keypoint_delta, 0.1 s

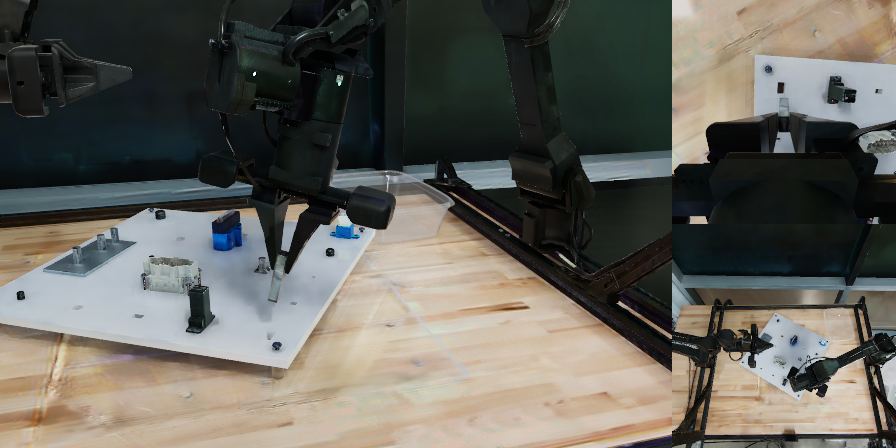R -53 242 579, -22 97 -8, -96 -20 21, 10. Camera 348, 0 33 94, 100 0 0

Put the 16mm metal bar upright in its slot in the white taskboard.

R499503495487497500506501497
